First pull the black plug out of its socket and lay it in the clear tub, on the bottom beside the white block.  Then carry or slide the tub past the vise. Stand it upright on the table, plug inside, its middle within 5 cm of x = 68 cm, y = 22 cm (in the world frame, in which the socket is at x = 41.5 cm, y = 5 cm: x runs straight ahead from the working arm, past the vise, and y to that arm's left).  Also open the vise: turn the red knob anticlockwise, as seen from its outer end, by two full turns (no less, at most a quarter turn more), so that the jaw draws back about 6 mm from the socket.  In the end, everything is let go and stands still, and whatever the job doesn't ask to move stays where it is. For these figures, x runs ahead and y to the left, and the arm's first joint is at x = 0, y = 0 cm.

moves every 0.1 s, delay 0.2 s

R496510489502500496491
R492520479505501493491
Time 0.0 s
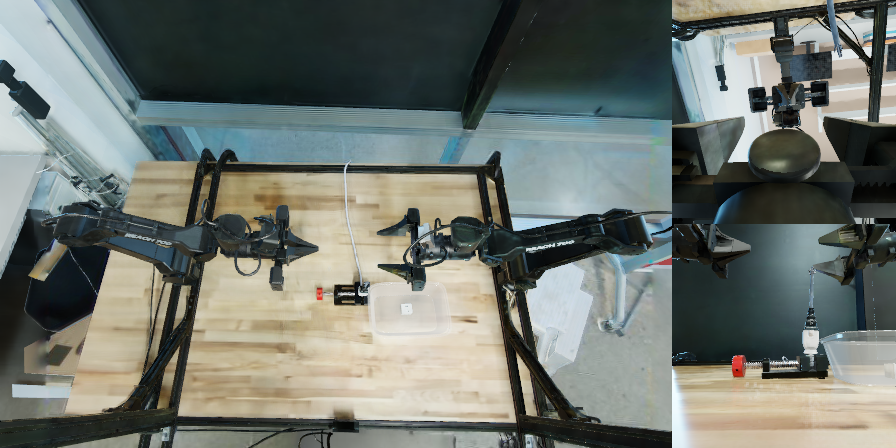C566 R523698323400509503496489401080

R491521477505501492494
R491523480505501492488
R491527481504501492489
R492526483503501493493
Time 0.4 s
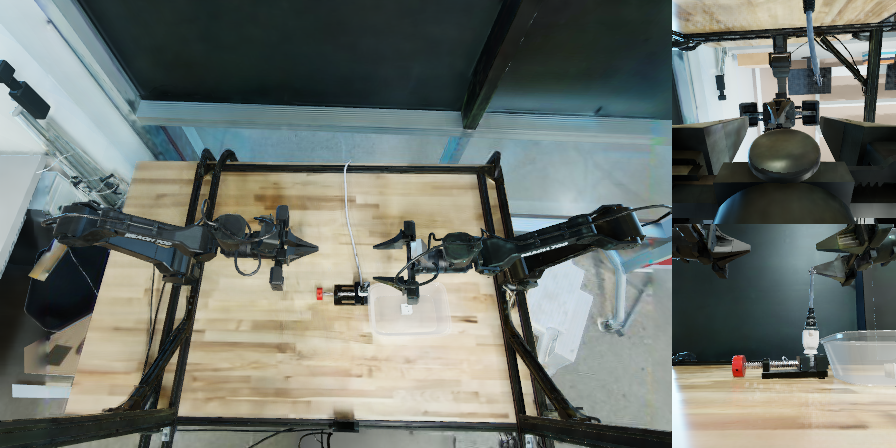C566 R520706315402519505494496400069

R493528489502501494488
R494534492502501494489
R495532495501501495493
R496529497500501496490
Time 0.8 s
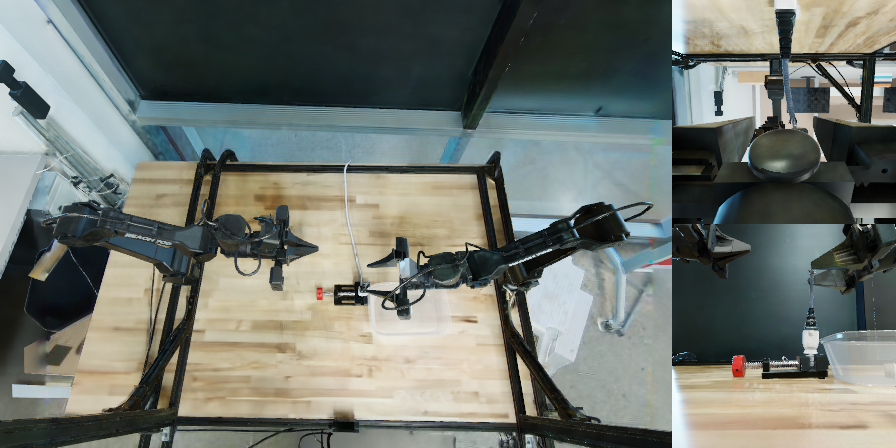C566 R517718310404527507493501400053

R497526499500502497490
R498525499500501497494
R498519499500501498500
R499513500
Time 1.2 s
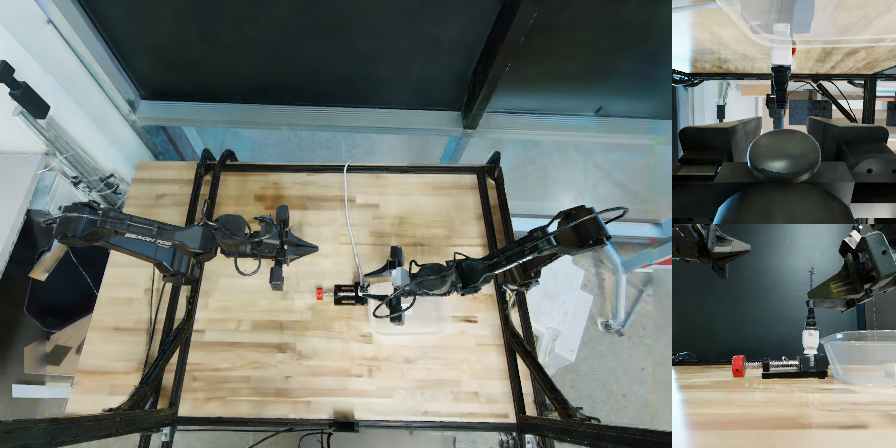C566 R516728309406532509491502400044

R500511499
R500510500
R500509500
R500508500
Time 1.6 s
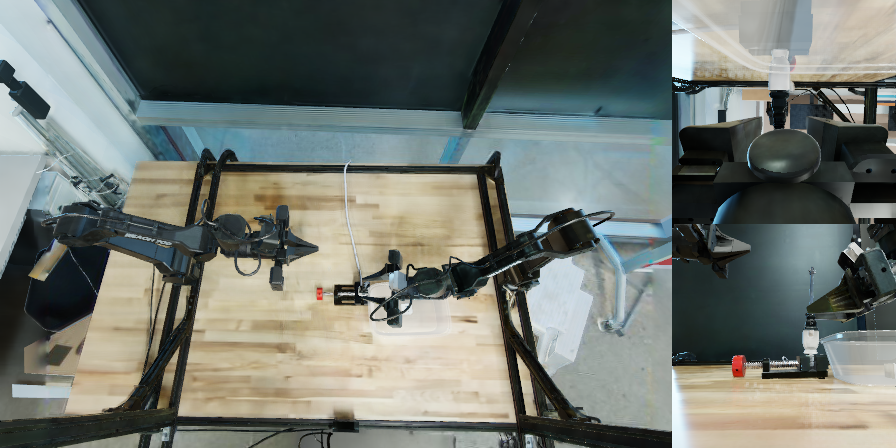C566 R516733309406532509491502400044

R500508500
R500507500
R499506500
R500507500
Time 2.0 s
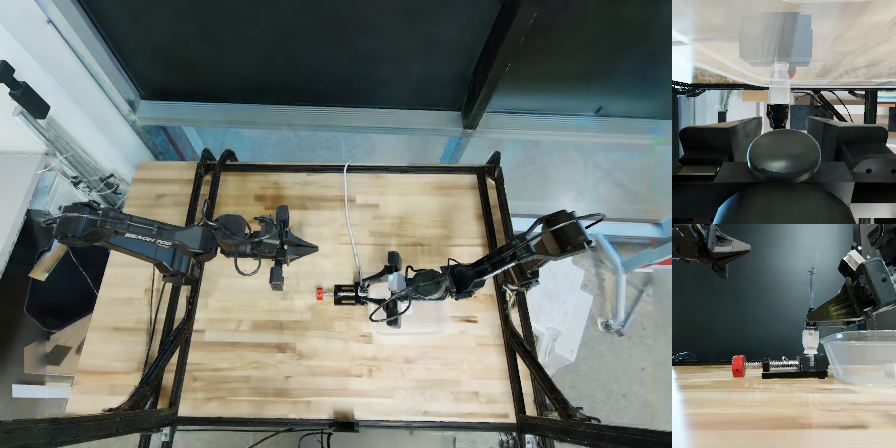C566 R516736309406532509491502400044

R501505500
R501503500
hold
hold
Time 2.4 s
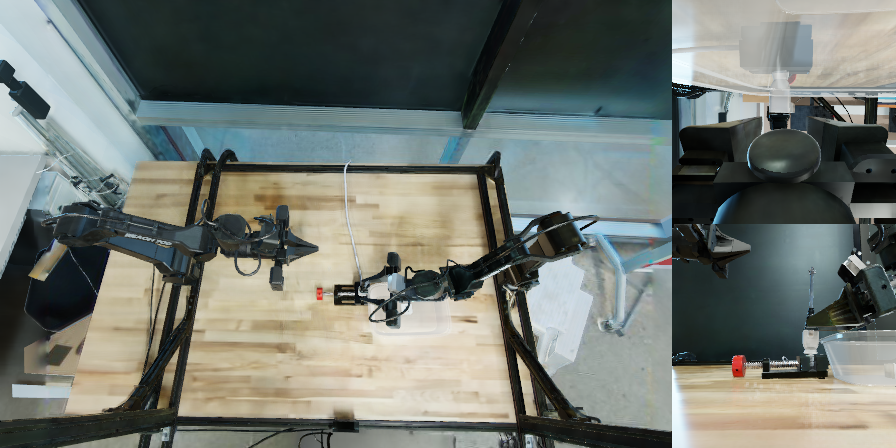C566 R516737309406532510490502400044

hold
R498498500500500499482
R496496500500500499482
R497496499500500500463
R499498500500500500472
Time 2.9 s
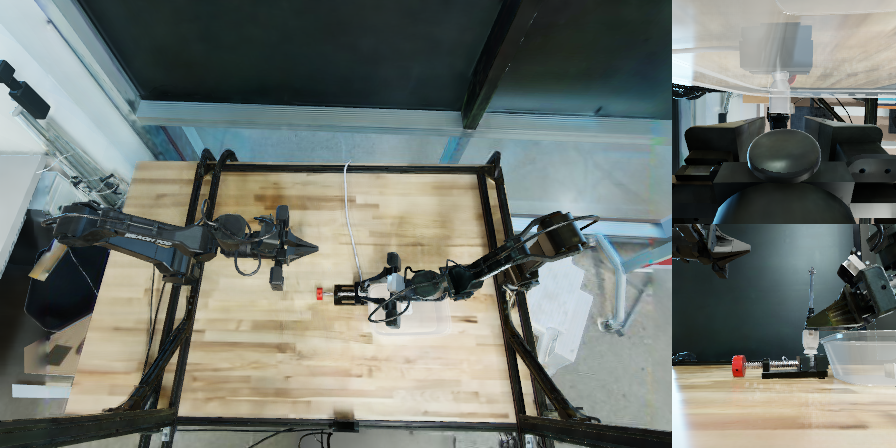C566 R515737309406534510490502401029

R500500500500500500484
R500500498500499500489
R500500498500499500489
R500500498500499500489
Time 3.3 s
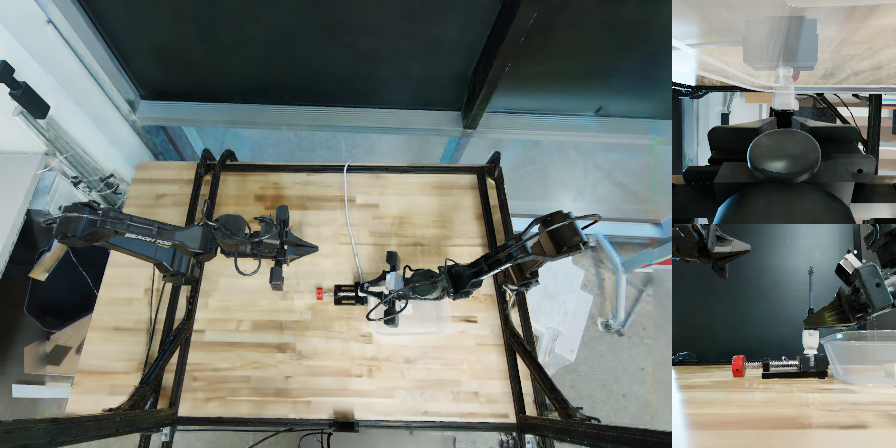C566 R515736310406533511489502401013

R500494498
R500488498
R500480498
R500474499
R508476498501497493490
R516480499502496485490
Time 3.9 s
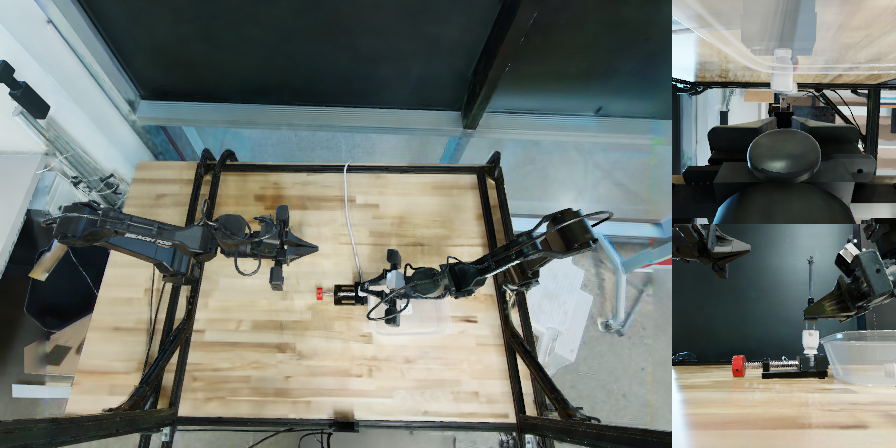C566 R515729309406533510490502400013

R522493497503495481490
R523499495504495482490
R524504494504494482490
R525505493504494482490
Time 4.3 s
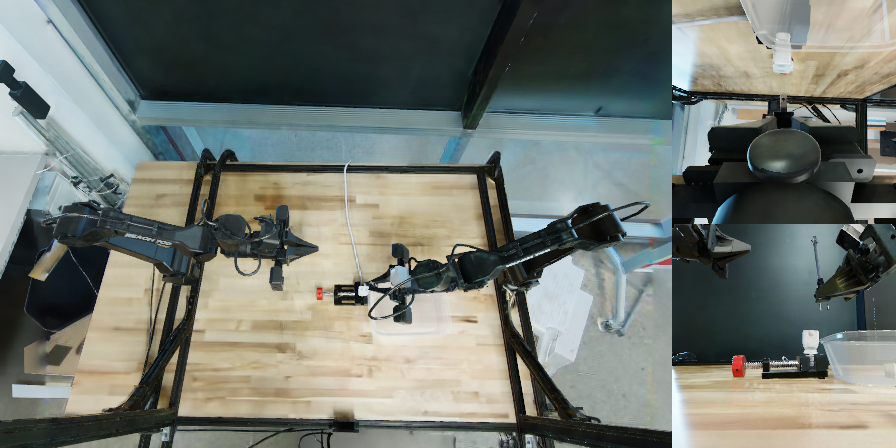C566 R522725308415553506497507400013

R525507494504495482490
R525507494504495482490
R523507494503495482490
R522507494503494482490
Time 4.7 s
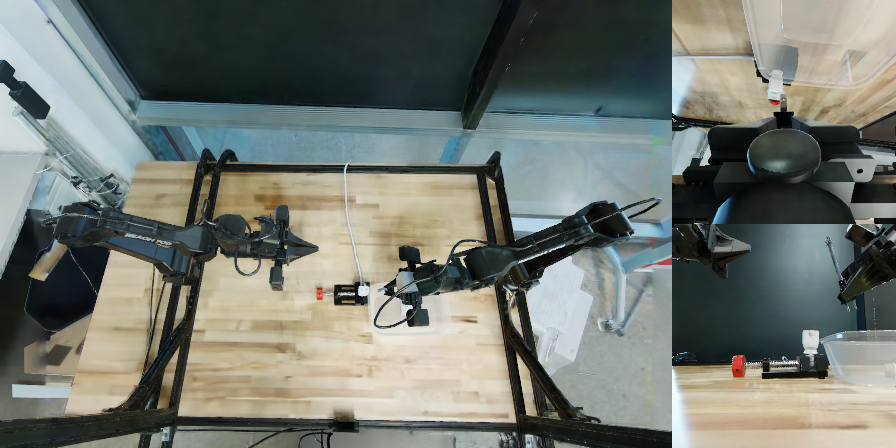C566 R532727306431572504507512401013

R521508495504495482490
R520509495504495482490
R519509495503495482490
R518509496503494482490
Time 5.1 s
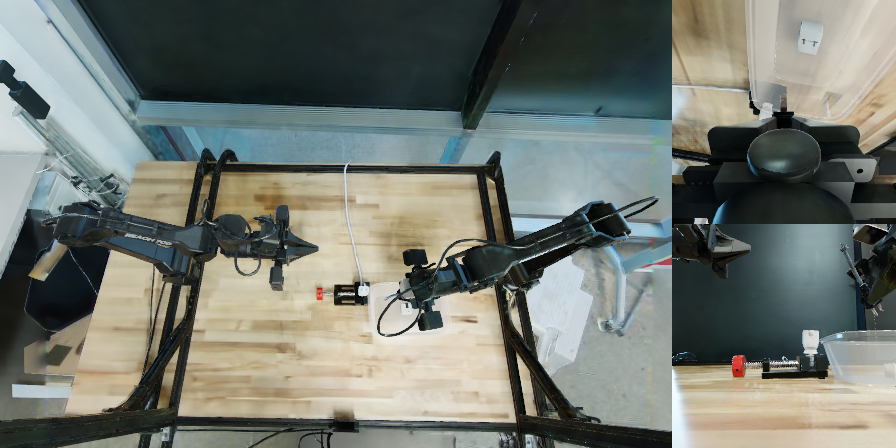C566 R541730303451587503517513402013

R517509495503494482490
R516510495504494482490
R515510495504495482490
R515509496504495482490
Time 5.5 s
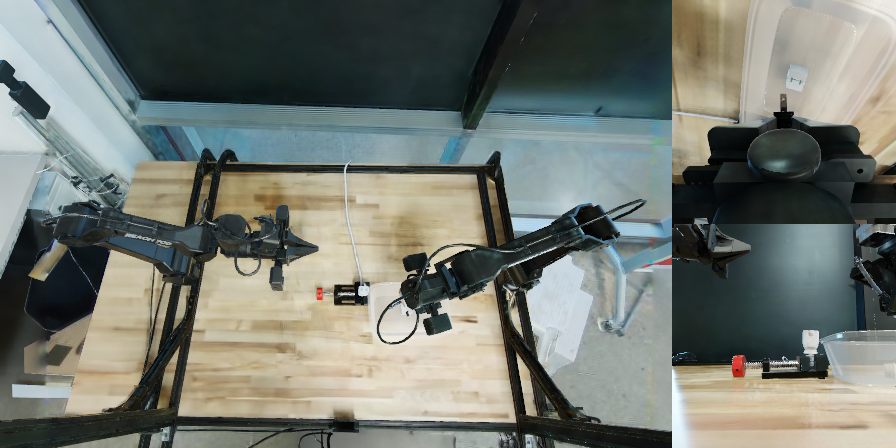C566 R548734302474597505528512405013

R515509496504495482490
R515510496504494482490
R509506498502497490490
R508505498501497491490
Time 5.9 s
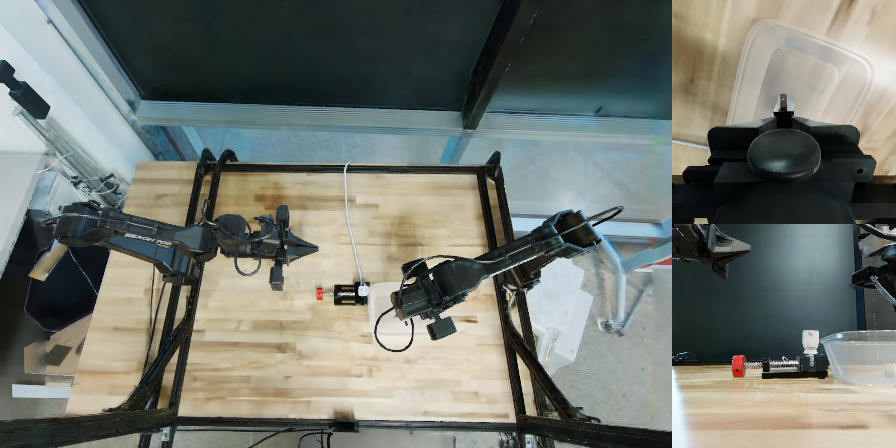C566 R555737300499600509537509407013

R509506498502497489490
R509506497502497489490
R505502498501498494490
R503502499501499495490
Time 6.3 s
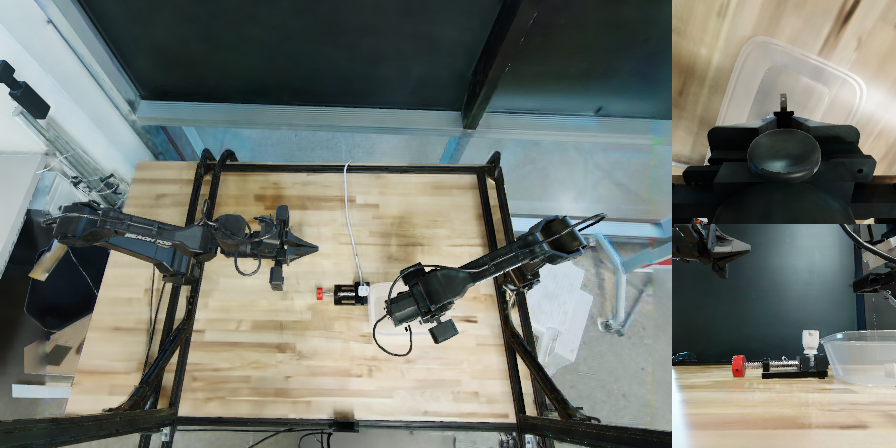C566 R558739299512599512542505409013

R504503499501498494490
R506504499501498493490
R505503498501498494490
R505503498501498494490
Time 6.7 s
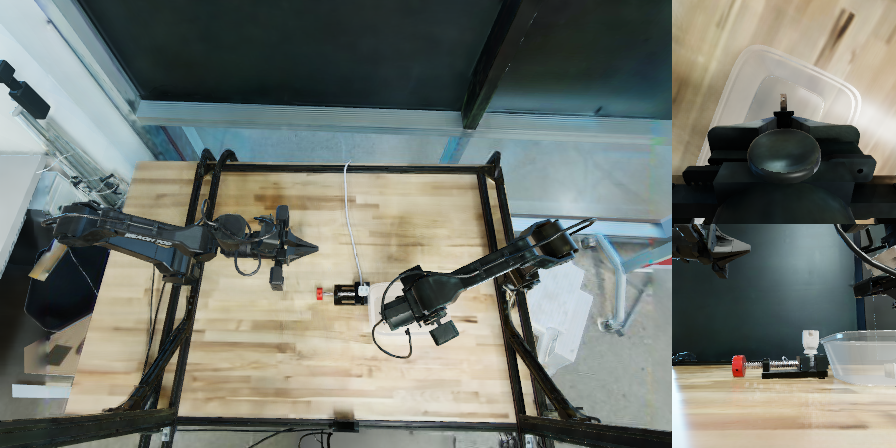C566 R559740299519597513544503410013

R505503499501498495490
R502501499501499497490
hold
hold
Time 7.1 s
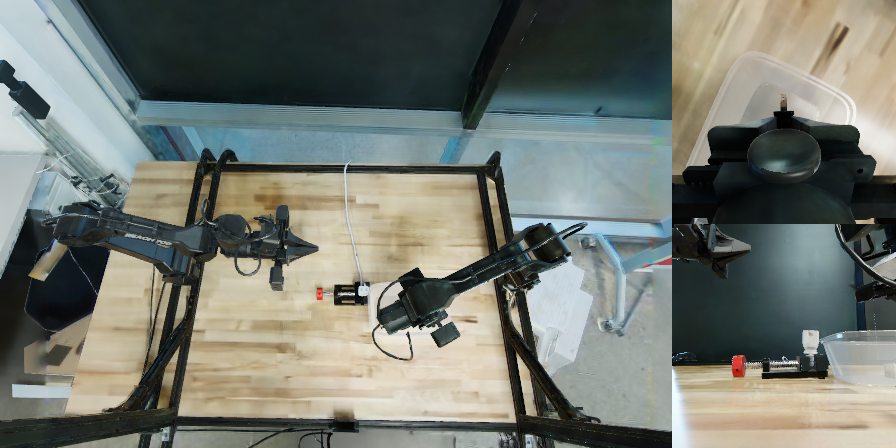C566 R561741298525596515546501411013

hold
hold
R500513501
R500526500
R500531500
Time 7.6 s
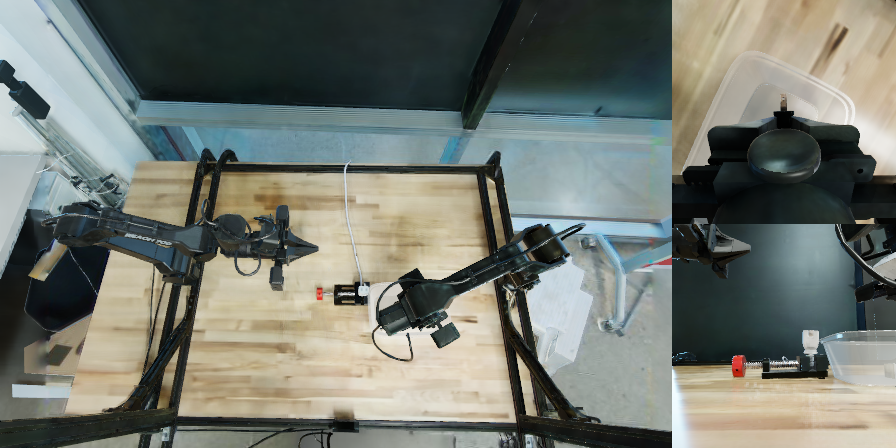C566 R562742298526595515546501411013

R500528500
R501520501
R501513500
R501509500
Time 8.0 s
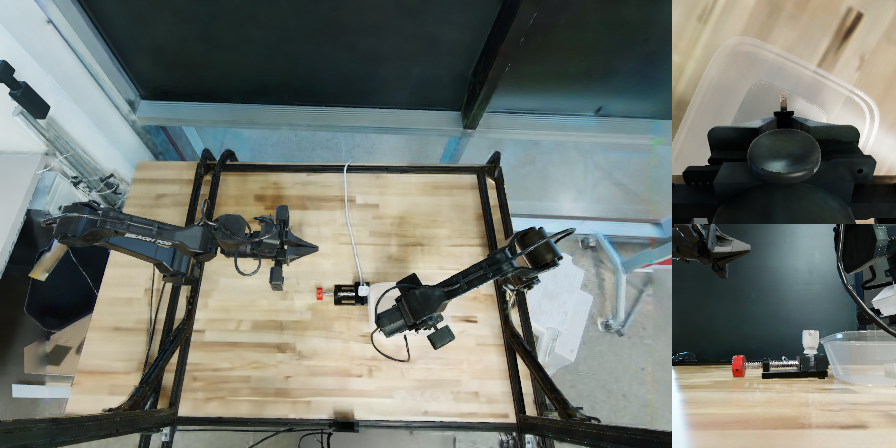C566 R561754298525596515546501411013

R500509500
R500505500500500500514
R501502500500500500513
R500501500500500500511
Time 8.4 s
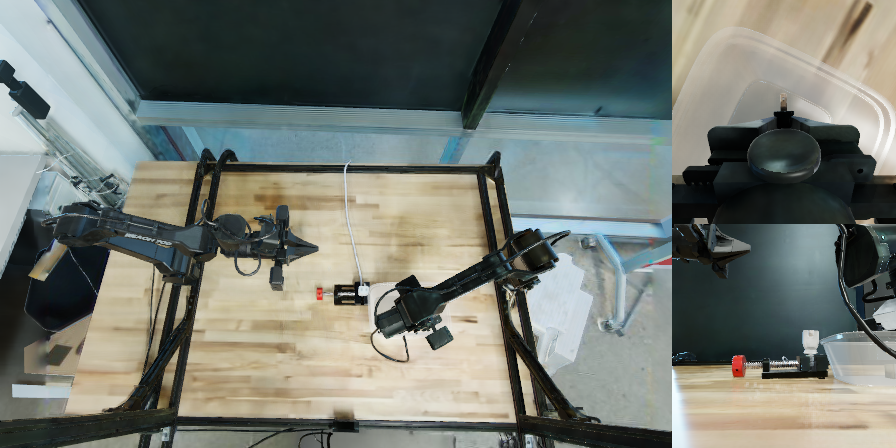C566 R561757298525596515546501411013

hold
hold
hold
hold
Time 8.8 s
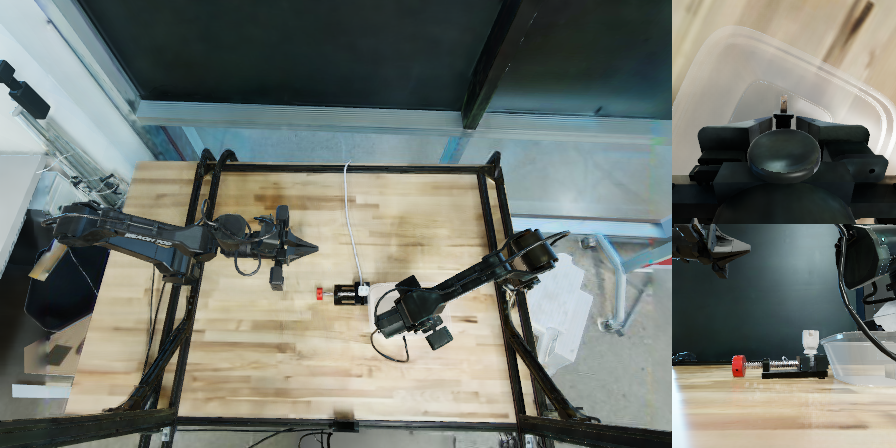C566 R562757298525596515546501411024

R500490500
R500480500
R499468499500501508500
R499463500501502516500
R500476500501502511500
R500492500501501504500
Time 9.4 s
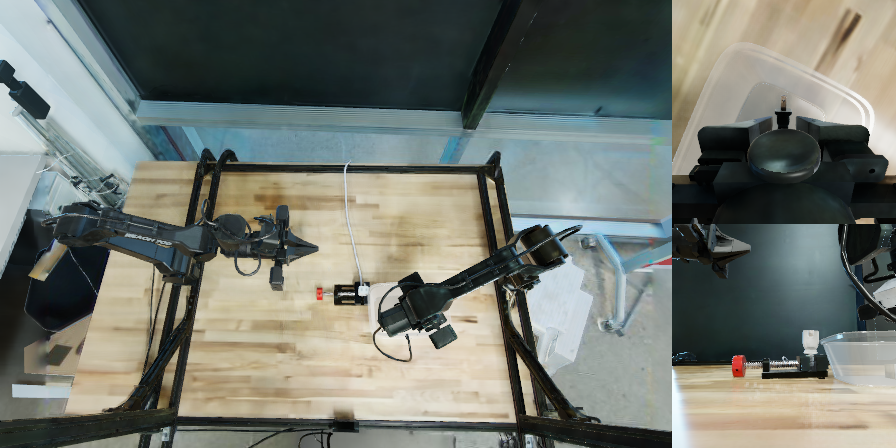C566 R561746298516598515545506411024

hold
hold
R499495495500501507500
R497490490501502515500
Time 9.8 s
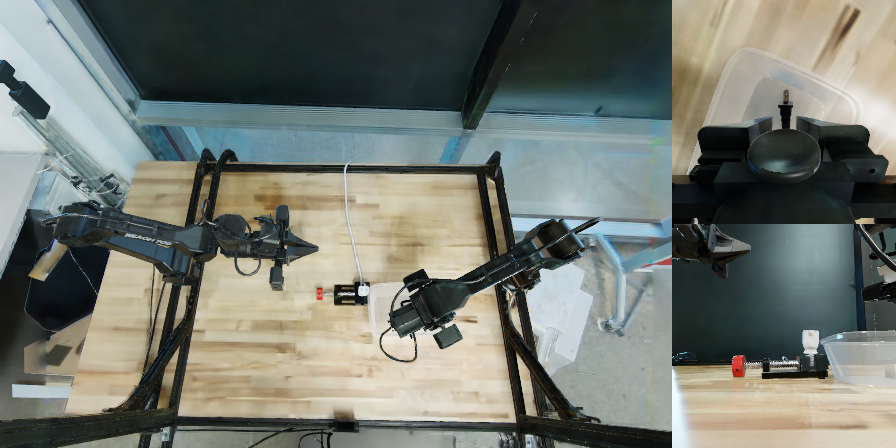C566 R561744298512598516544509410024

R496489486502503519505
R496490486502503519505
R496492486502503519505
R496493486502503520500
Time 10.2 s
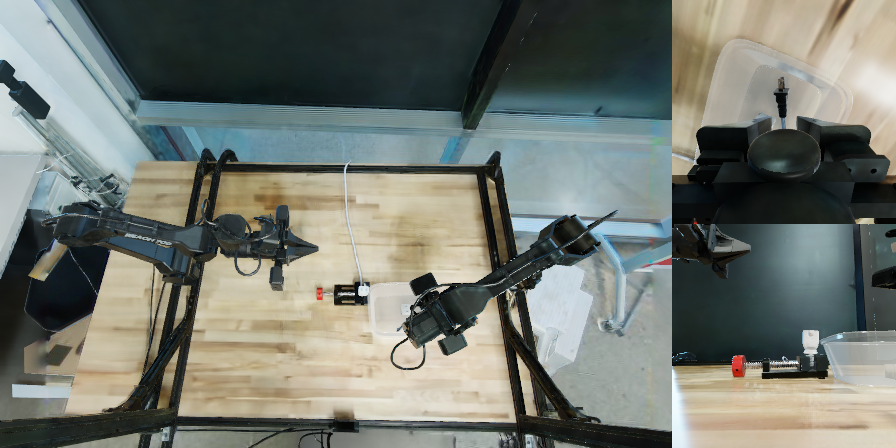C566 R560740294490598518538521410027

R496495486502503519500
R496496486502503519500
R496498485502503519500
R496499485501503520500
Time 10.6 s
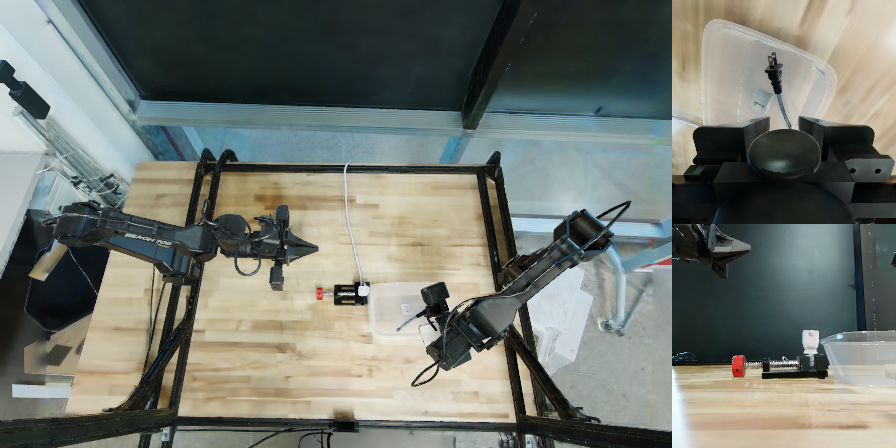C566 R558738288465591522528533410029

R496500487501503518505
R497500489501502515505
R498500491502502512500
R499500495501501507500
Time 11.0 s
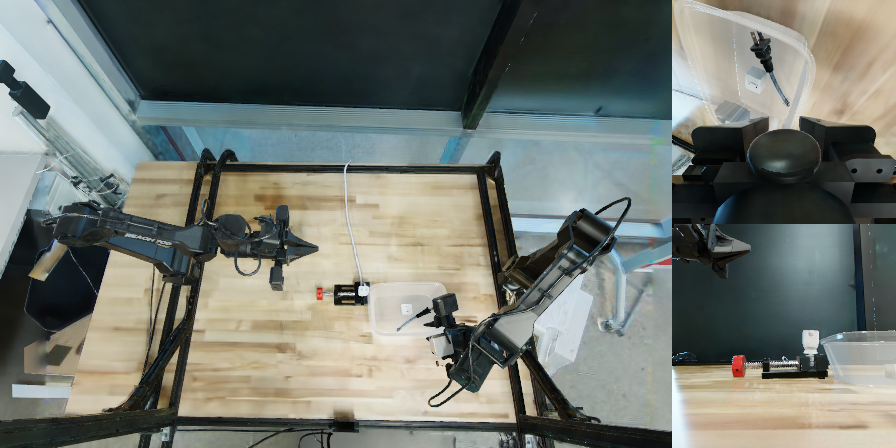C566 R556738283444579526516540410033

R499500496501501505500
R499500496501501506500
R499500495501501507500
R498500494500501507500
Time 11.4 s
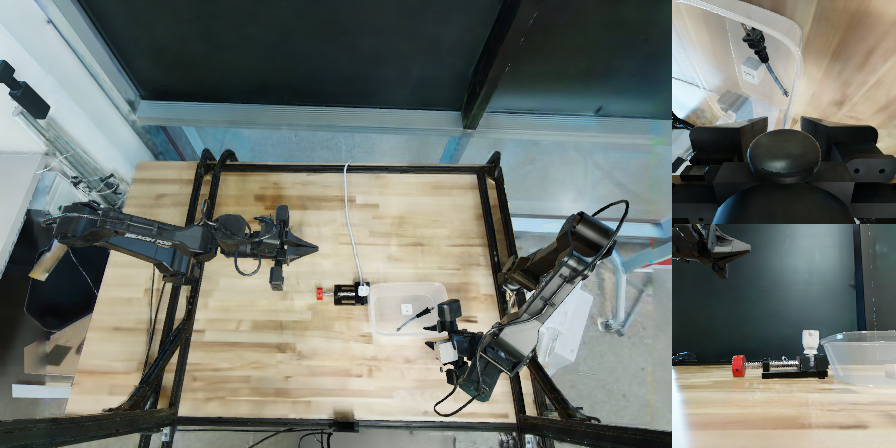C566 R555738281437573528511543411033

R498500494501501507500
R499500496501501505500
hold
hold
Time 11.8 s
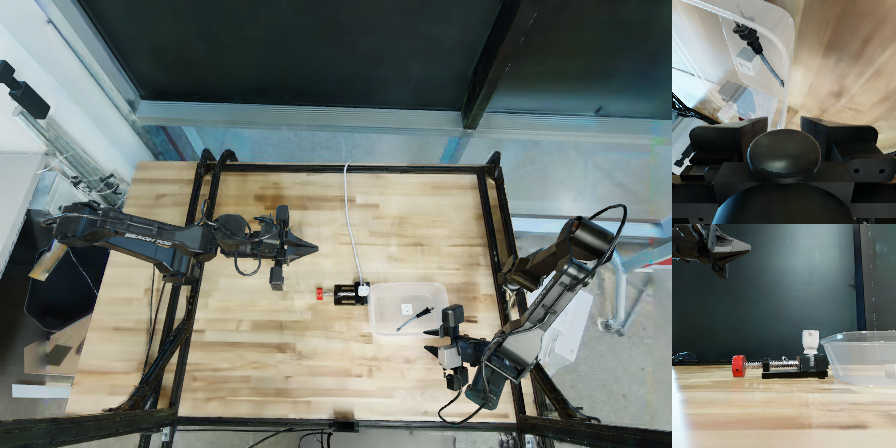C566 R555738278431566529505545411033

hold
hold
R500511505
R500522510
R500525511
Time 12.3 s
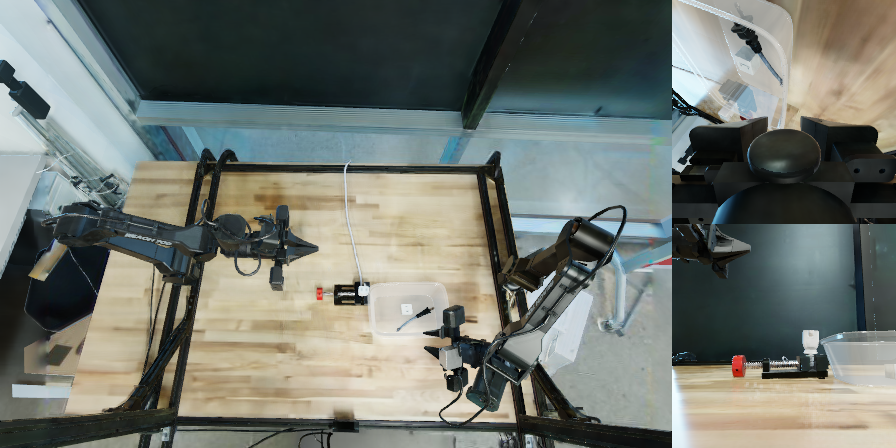C566 R555739279431566529505544410033

R499521509
R500516508
R501513506
R500507503500500500467
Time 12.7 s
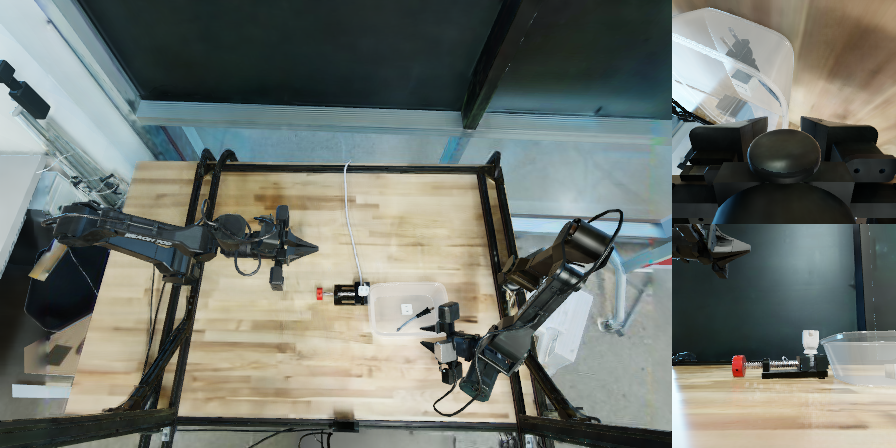C566 R554747283431566529505545411033

R500502500500499500467
R500500500500500500479
hold
hold
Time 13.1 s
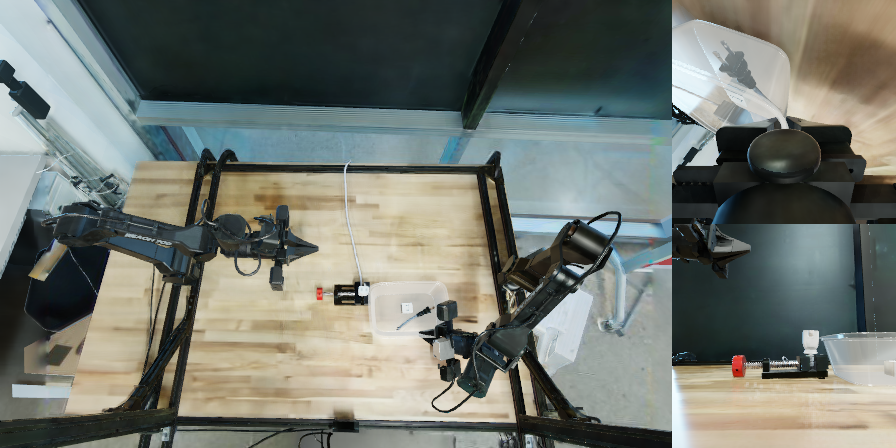C566 R554749284431566529505545411003

hold
R500495500
R500490500
R502480497
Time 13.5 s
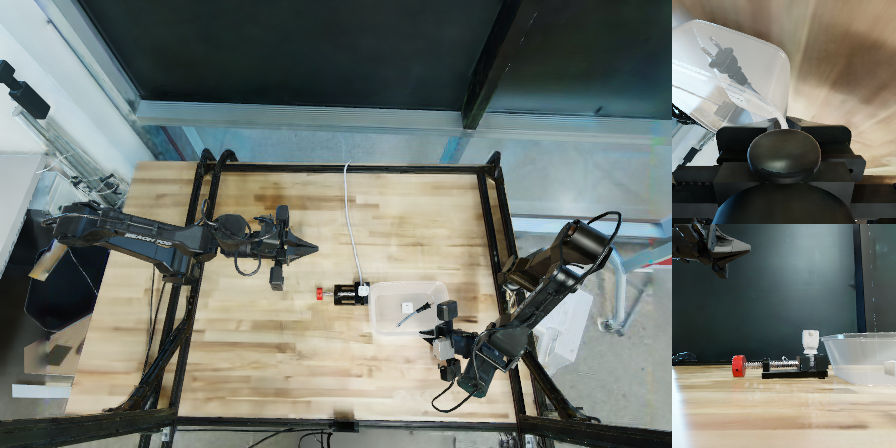C566 R554749284431566529505545411003

R504473495
R505467493
R505466494
R503479496
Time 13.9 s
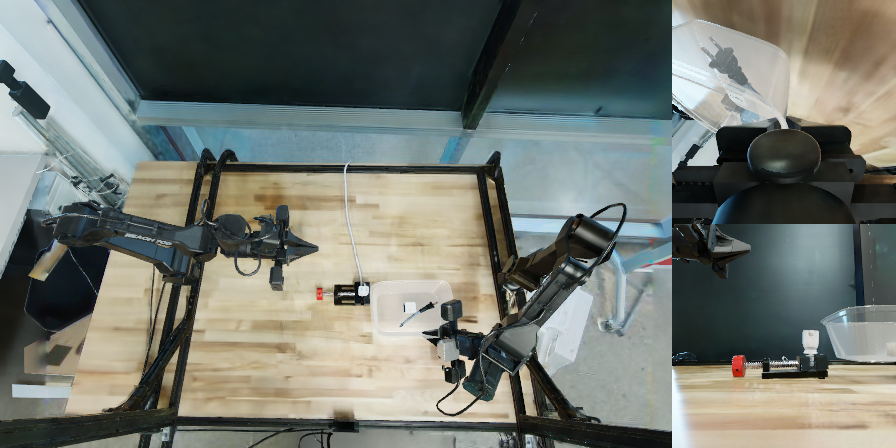C566 R556739282431566529505545411003

R501493499
hold
hold
hold
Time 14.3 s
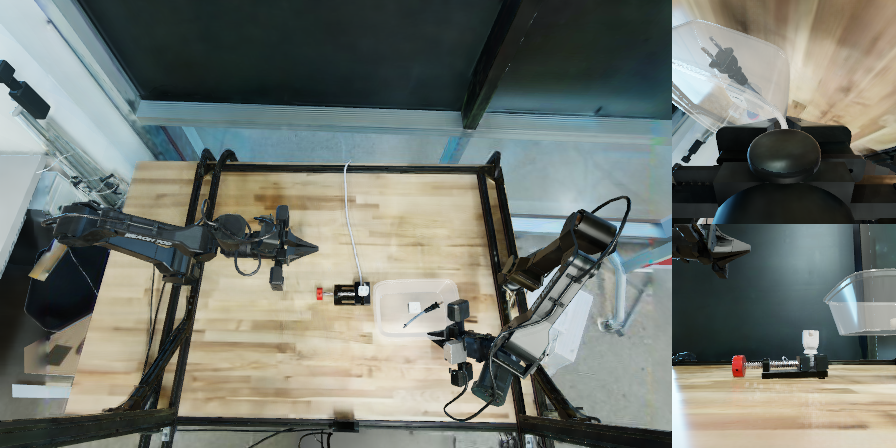C566 R556734281431566529505545411003

hold
R489498490500497500498
R479496479500495500498
R473494472500494500498
R483497483500497500498
R481497486500496500498
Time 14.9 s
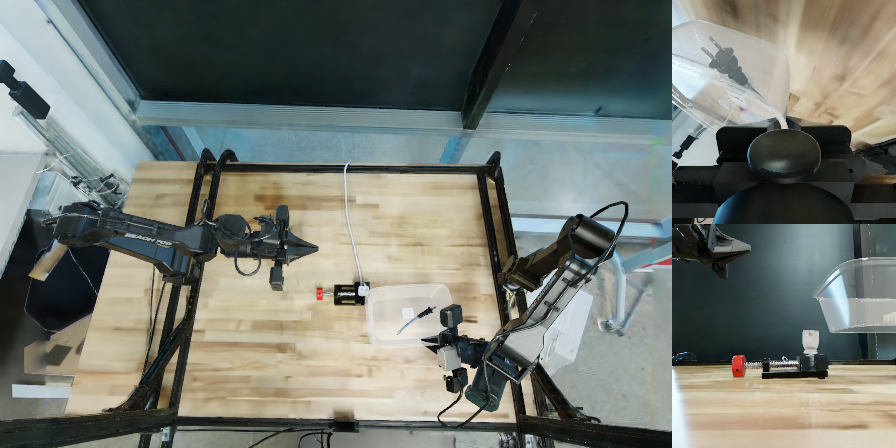C566 R549733275430566526510545411003

R474497483500494500498
R468496480500493500498
R480497487500496500498
R479498491500496500498
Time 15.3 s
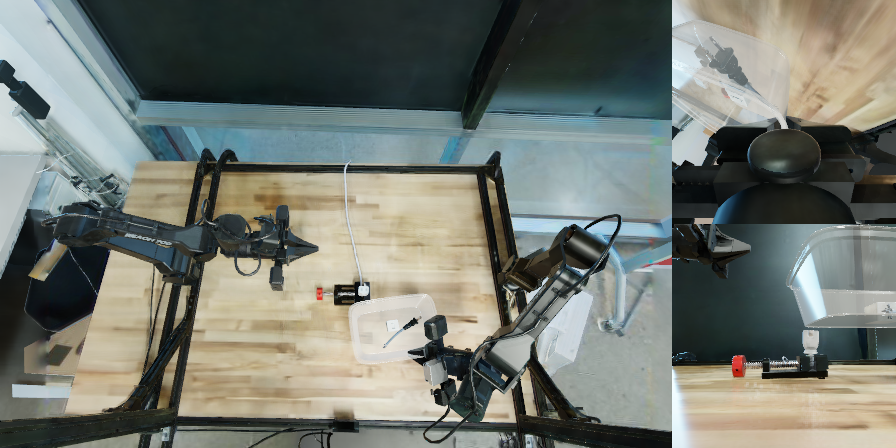C566 R540732268428567521516545412003

R471498492500494500498
R463497490500492500498
R476497493500494500498
R477498495500495500498
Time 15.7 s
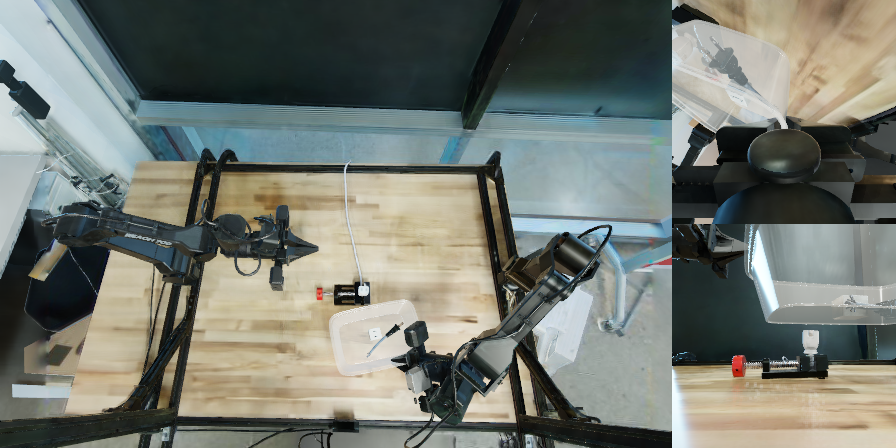C566 R529731265427567515523544413003

R470499495500494500498
R462499495500492500498
R476499497500495500498
R476500498500496500498
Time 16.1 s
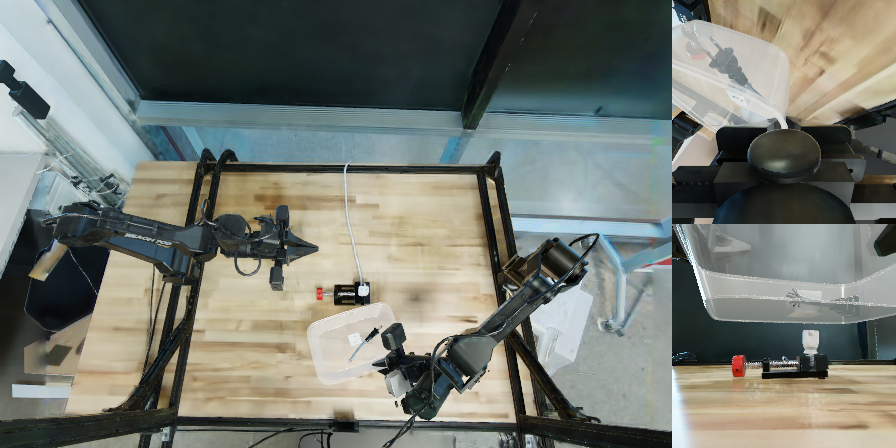C566 R517731263427567509530544415003

R470501497499495500498
R462500497500494500498
R477500497500496500498
R476501497500496500498
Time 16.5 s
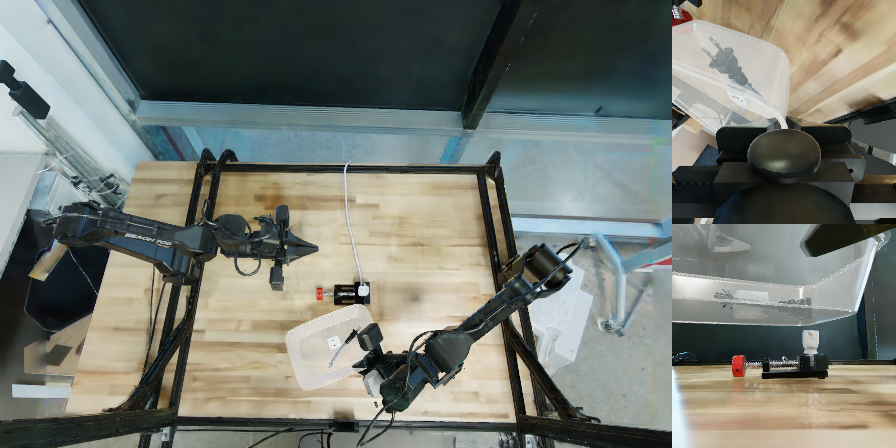C566 R508732262427568504535543417003

R469501498500495500498
R462501498500494500498
R476500498499496500498
R477501498499497500498
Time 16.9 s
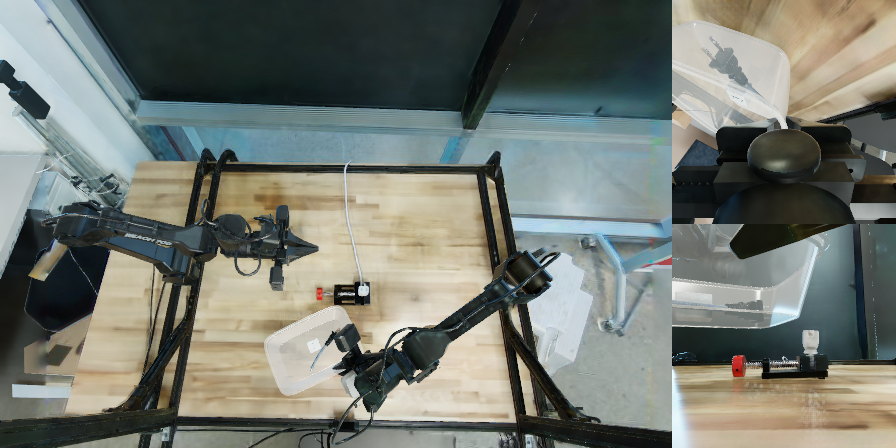C566 R494733261427568499542543420003

R470502498500496500498
R462501499500495500498
R476500499500496500498
R477504499500497500498
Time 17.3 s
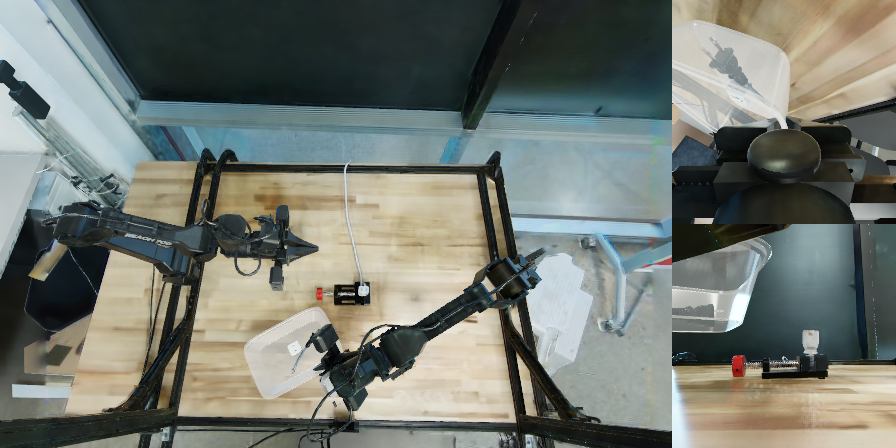C566 R483734260428569494546542422003

R471508497500496500498
R466508498500496501498
R472517498500496500498
R477526496
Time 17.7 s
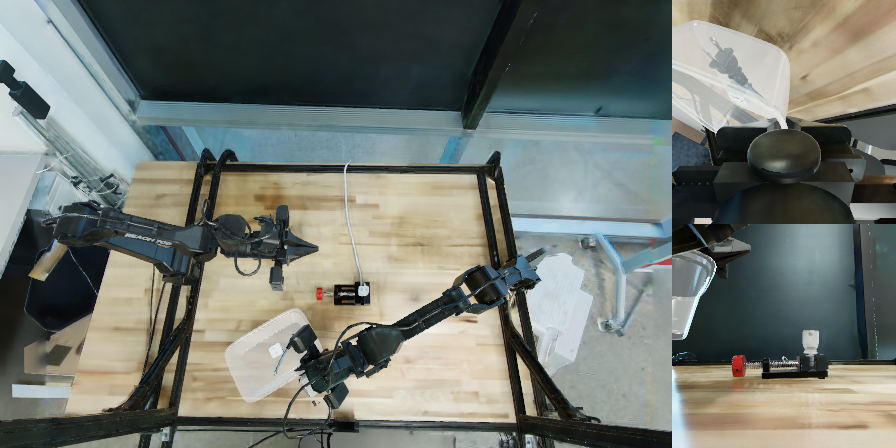C566 R472737260428569490550542424003

R485523498
R493515499
R497509499
R499509499
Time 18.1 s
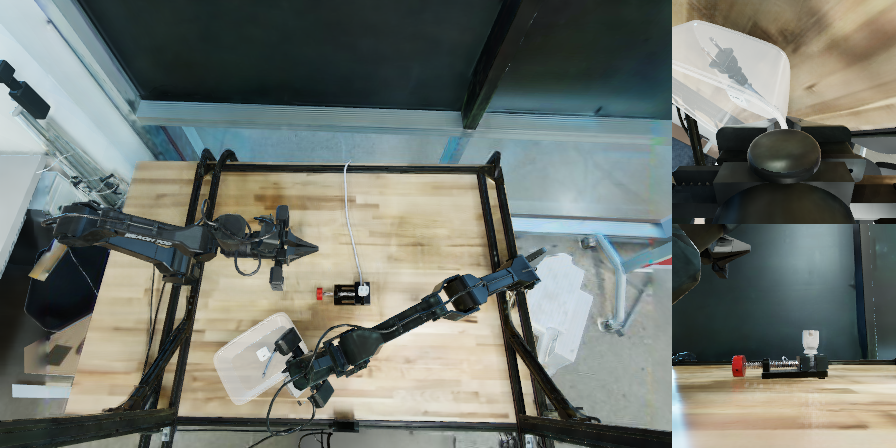C566 R466746259429569489552541425003

R500511500
R500507500500499500524
R500503500500499500524
R500502500500499500518
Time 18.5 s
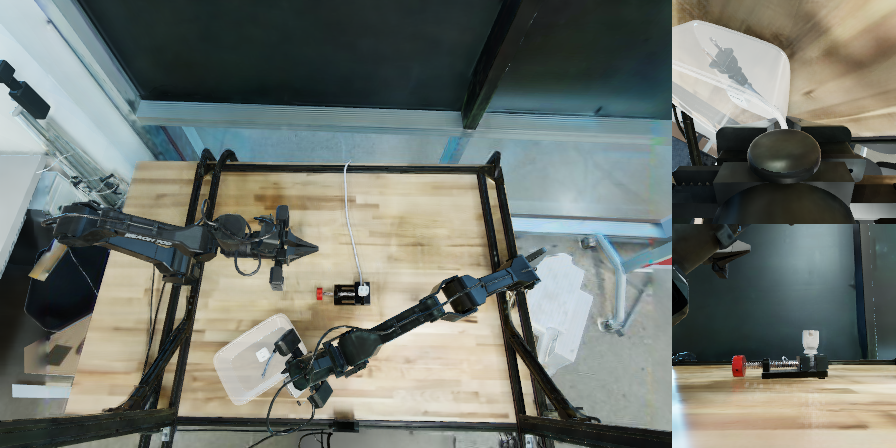C566 R465749259428569489551541425007

hold
hold
hold
hold
